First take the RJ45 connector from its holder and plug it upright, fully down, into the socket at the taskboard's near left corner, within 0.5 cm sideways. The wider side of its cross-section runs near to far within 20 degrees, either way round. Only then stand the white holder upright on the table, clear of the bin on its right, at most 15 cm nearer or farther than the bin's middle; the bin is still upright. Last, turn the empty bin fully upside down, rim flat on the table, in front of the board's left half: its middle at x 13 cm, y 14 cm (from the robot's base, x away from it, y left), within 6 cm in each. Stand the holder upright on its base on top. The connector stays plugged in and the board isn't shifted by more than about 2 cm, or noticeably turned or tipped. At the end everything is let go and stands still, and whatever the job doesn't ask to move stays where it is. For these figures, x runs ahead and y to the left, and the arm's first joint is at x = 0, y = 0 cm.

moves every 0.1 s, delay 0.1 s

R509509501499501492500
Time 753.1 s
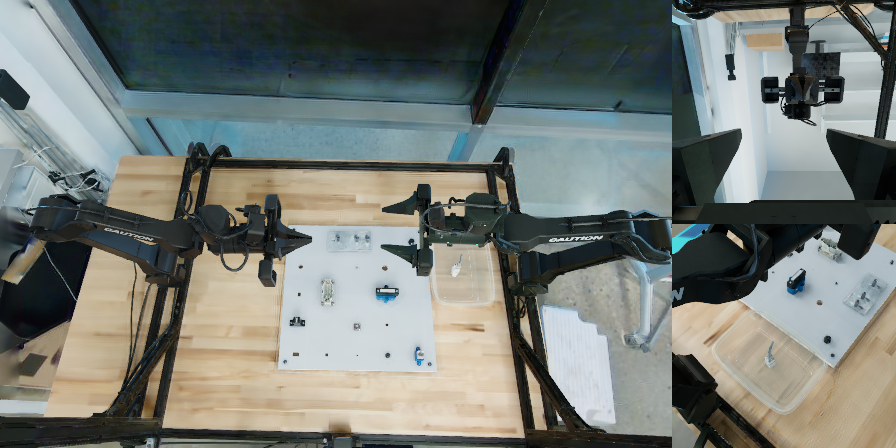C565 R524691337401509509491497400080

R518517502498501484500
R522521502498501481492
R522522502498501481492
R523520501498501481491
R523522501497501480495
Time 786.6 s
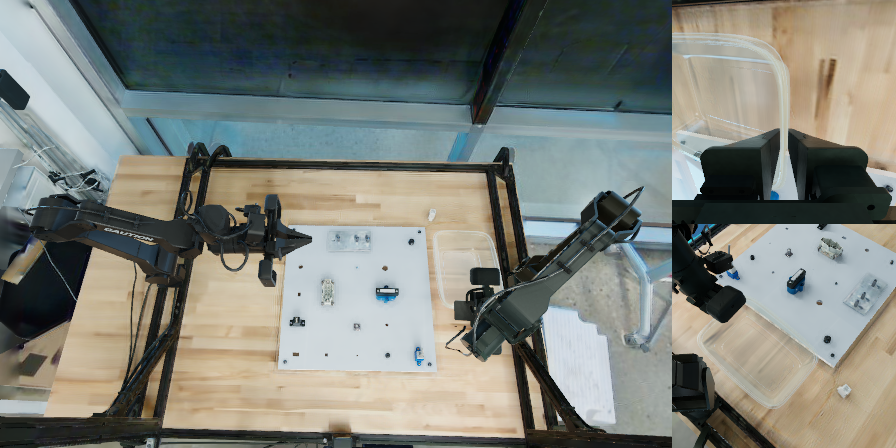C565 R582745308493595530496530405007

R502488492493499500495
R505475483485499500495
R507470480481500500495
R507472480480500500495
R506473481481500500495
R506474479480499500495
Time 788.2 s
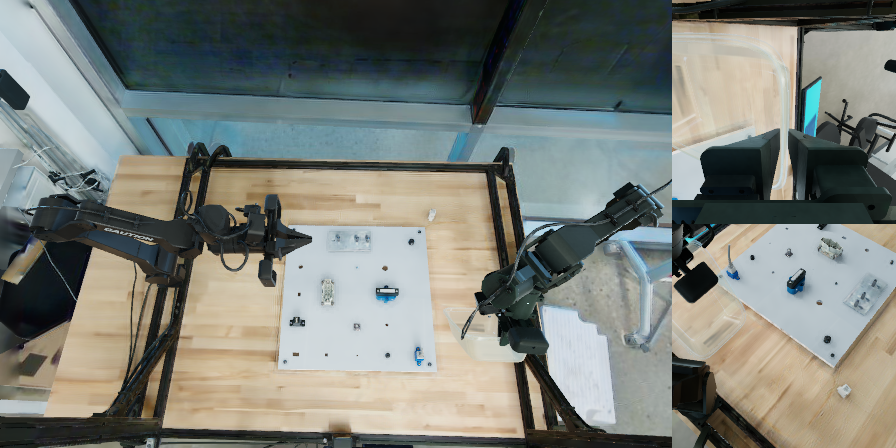C565 R585715282490580441497441420007

R500489489481500500495
R500490490481500500495
R500492491481499500495
R500494493481500500495
R500498494481500500495
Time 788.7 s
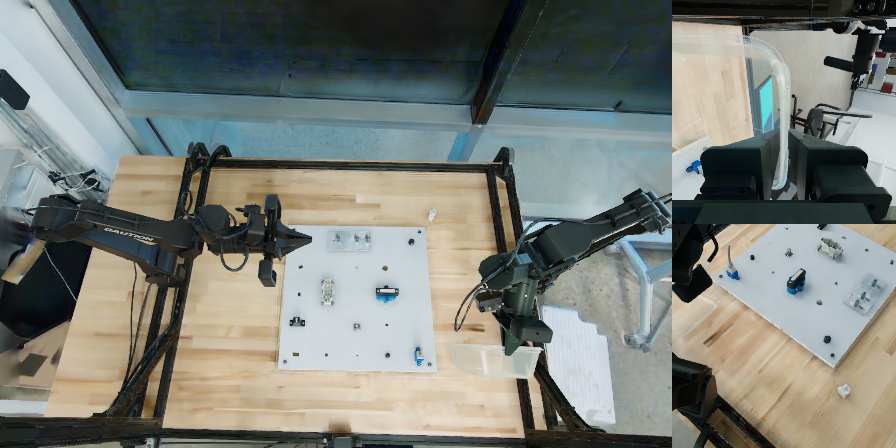C565 R585710277488556418498417444007

R500501495480500500495
R500505497480499500495
R501507498483499500495
R501506499489500500495
R500504500492500500495
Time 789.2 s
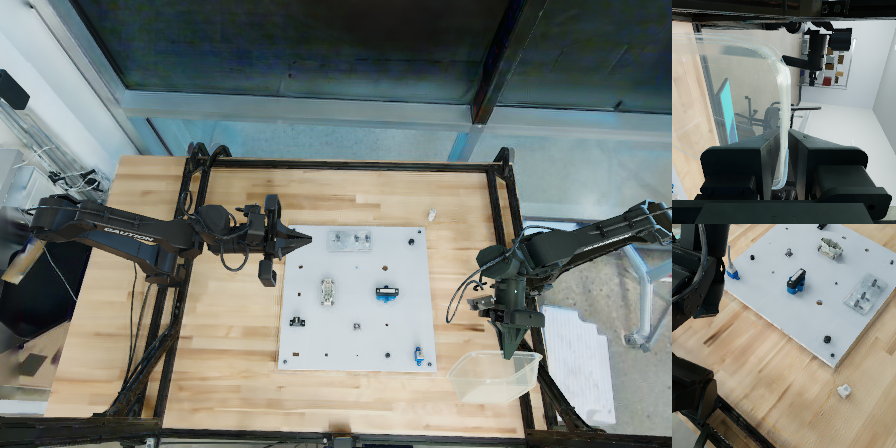C565 R585712274488527404499404473007

R500505500493500499495
R500506500492500500495
R500506499492500500495
R500505500492500500495
R501503500495500500495
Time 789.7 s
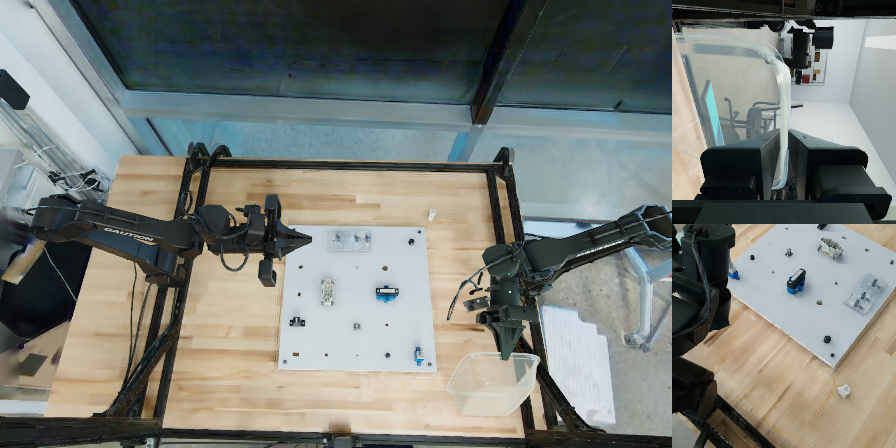C565 R584714274487513402499401487007

hold
hold
hold
hold
R499502500
R500504500
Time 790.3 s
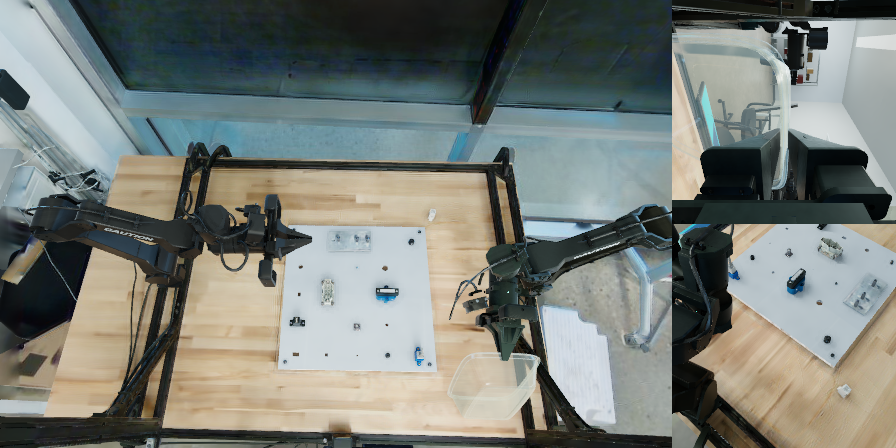C565 R585715274487510401499401490007

R500504500
R500504500
R500500500
R500500500
hold
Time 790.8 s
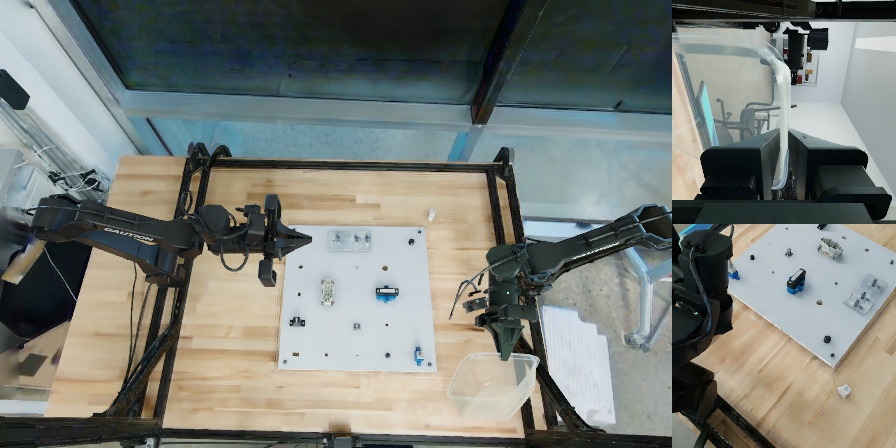C565 R585715274487510401500401490007

hold
hold
R500499501500500500514
R499497501501500500509
R499499504502500499512
R500501508503500500505
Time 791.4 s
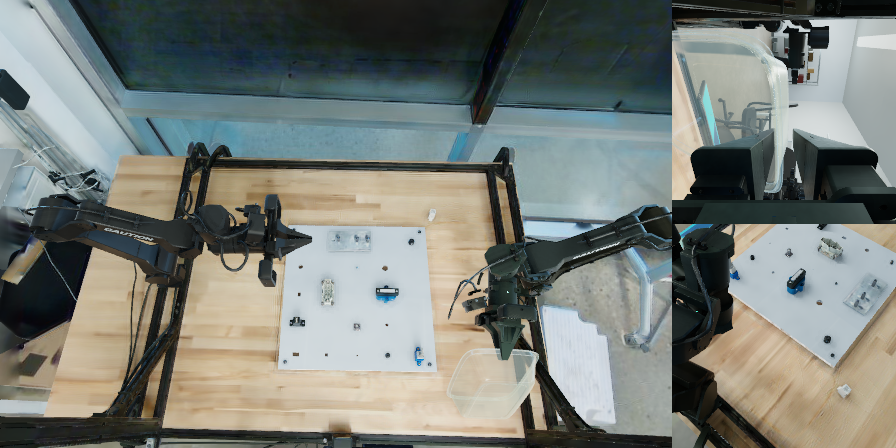C565 R584715275487511401499401489016

R500503512505501500511
R500504515506502501509
R500507517506502501513
R499509519507502500509
R499509519507502501515
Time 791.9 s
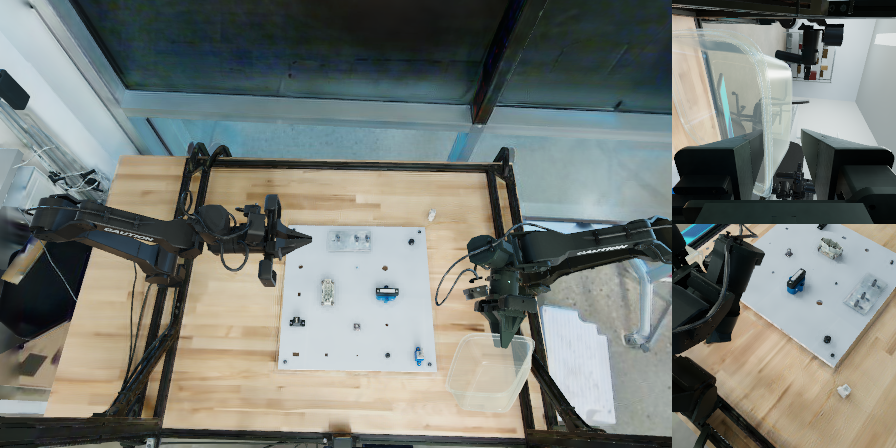C565 R585717282484520403500402479033

R500511519508502500511
R500513519508503501517
R500514520508503501511
R499515518507502501516
R500516517506502500511
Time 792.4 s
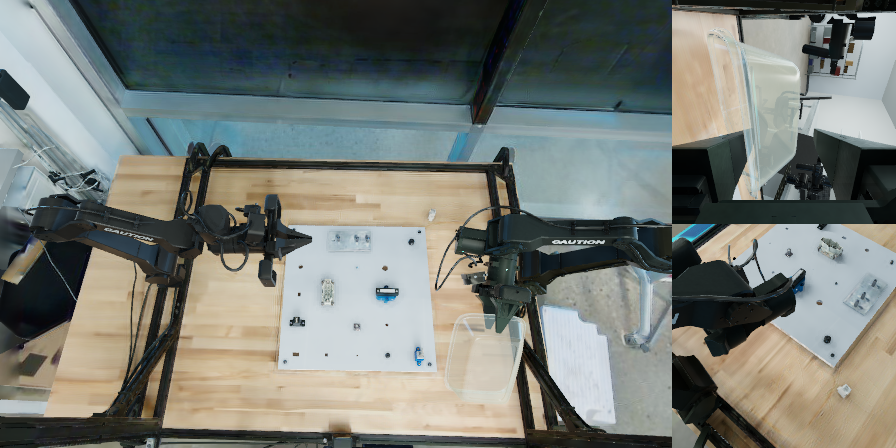C565 R585724291481533408498406467057

R499518515506501501517
R500519514507501499511
R500521512509499499510
R500523511510499499505
R500524509510498499500
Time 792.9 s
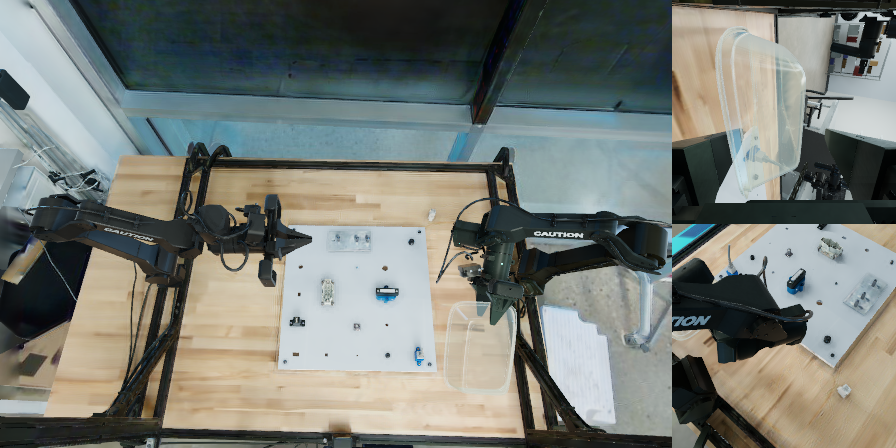C565 R585733298481545413498411455078

R500523508510498499500
R500521508510498499500
R501520508509498498500
R501518508508498498500
R501517507506498498500
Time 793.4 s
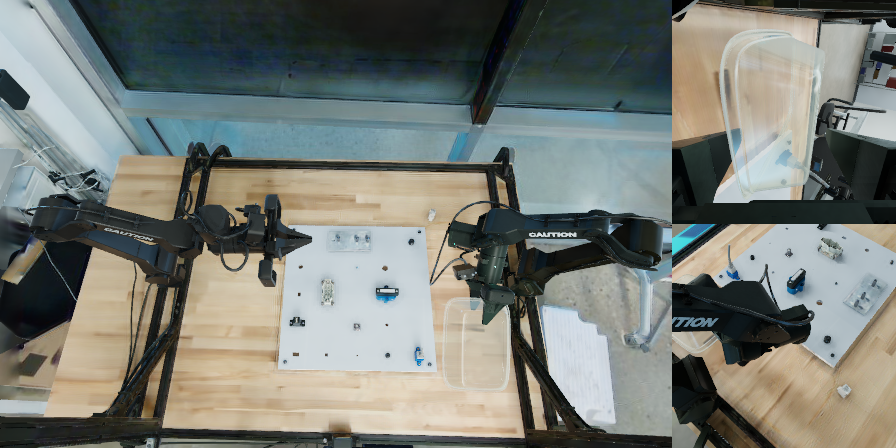C565 R585744303485559421498420440080

R501515507504498498500
R501513507503499498500
R500512507502498499500
R501512506501498498500
R501511505
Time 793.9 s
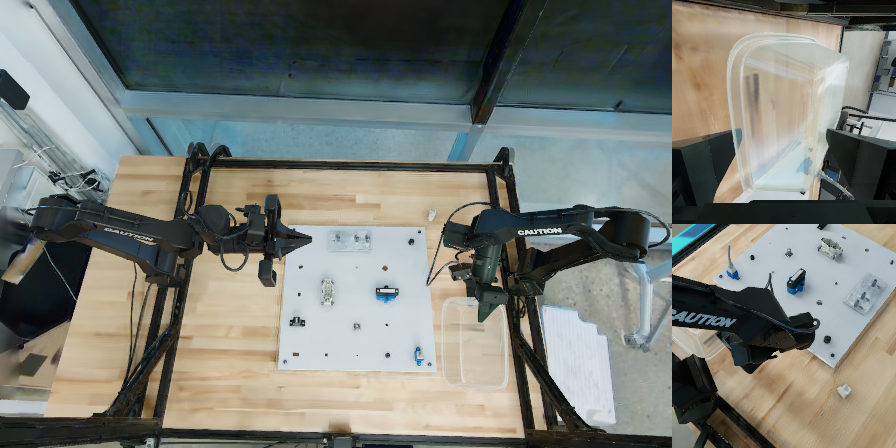C565 R586751306490564424497424436080

R500510505
R500508505
R500507505
R500505507
R500504508
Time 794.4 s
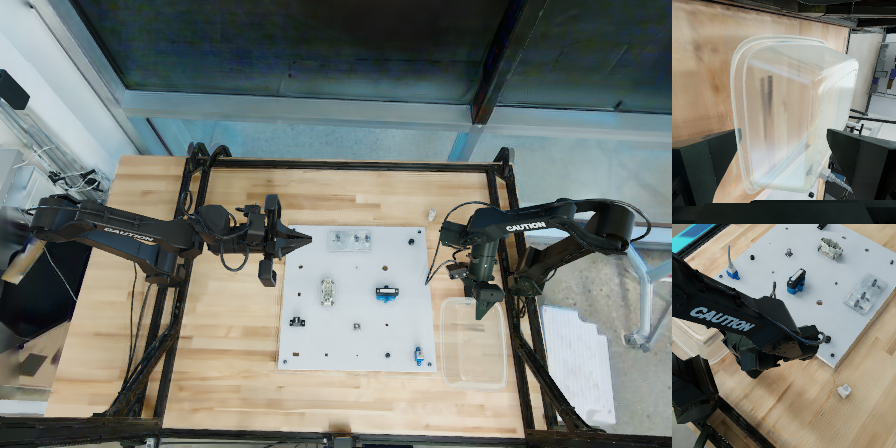C565 R586754308491563423497423437080

R500502510
R500501512
R500501515
R500501516
R499496518502500500500
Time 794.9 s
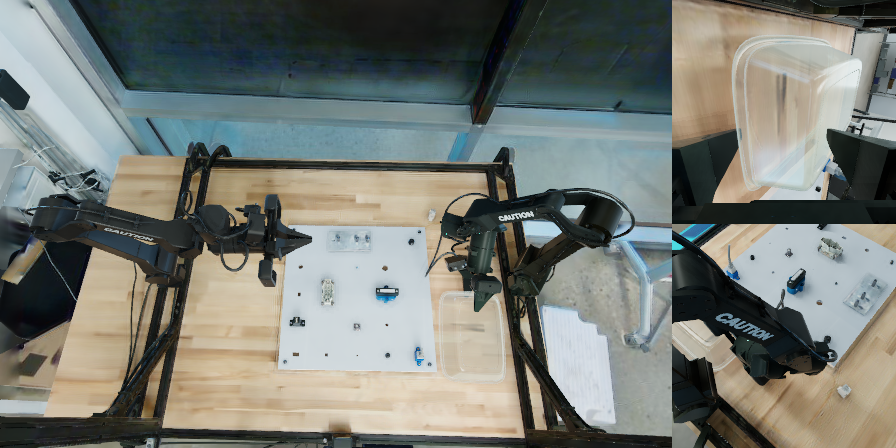C565 R586756314491564424497423436080

R497491520
R496484518506500500500
R495478515510500500500
R494475513513500500500
R494475512514500500500
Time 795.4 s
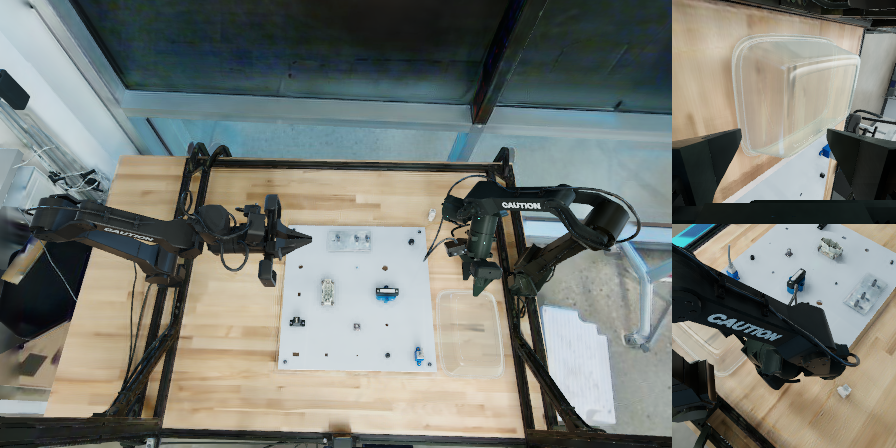C565 R585749323491572431498430428080

R496485507509500500500
R499495502503500500500
hold
hold
hold
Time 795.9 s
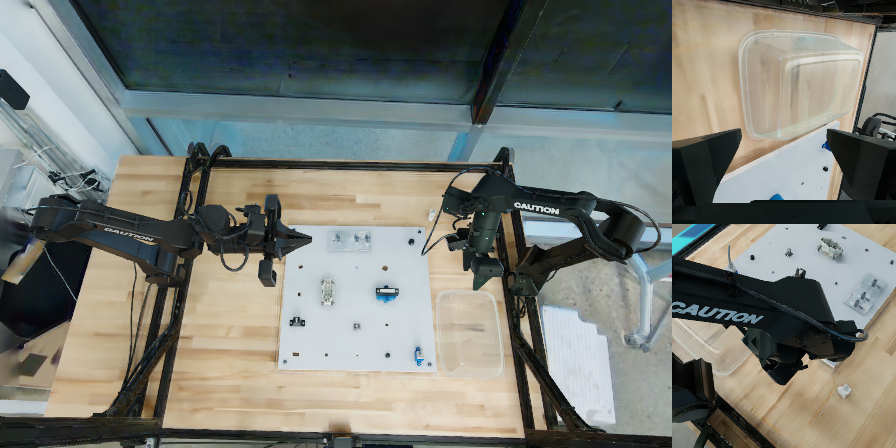C565 R584743325492578438497438422080

hold
R495500514505502499492
R489501528511504498492
R488501531512504498494
R488501532512504497490
R487500534513504497491
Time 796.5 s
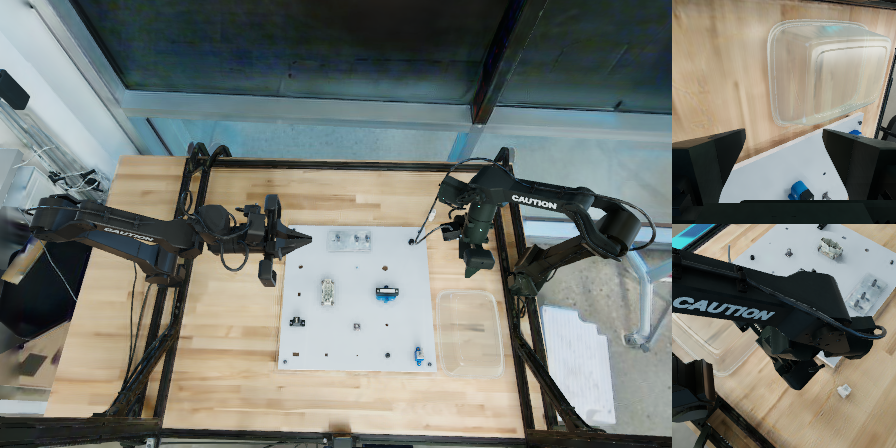C565 R580744335492586449492449415071

R488500531512503498495
R488500531512504498491
R487500534513504498491
R488500532512504498494
R489500531511504497490
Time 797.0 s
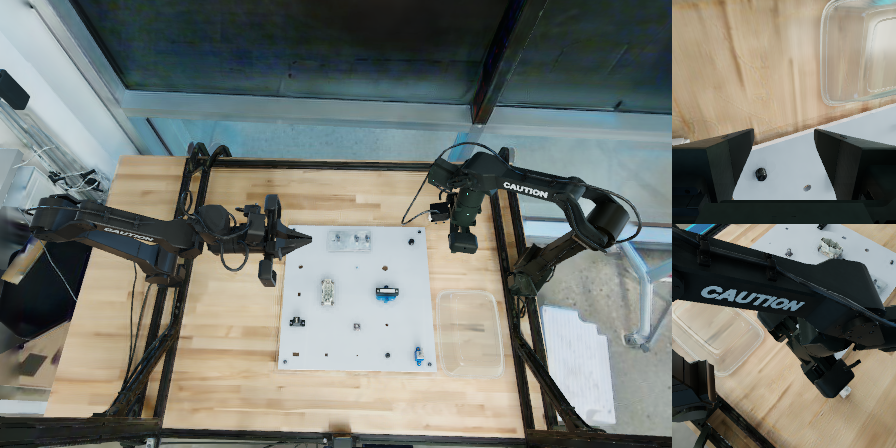C565 R575744351494595469484468406056

R487500534513504497491
R488500532512504498495
R488501531512504498491
R488503532512504498492
R489503531511503498495
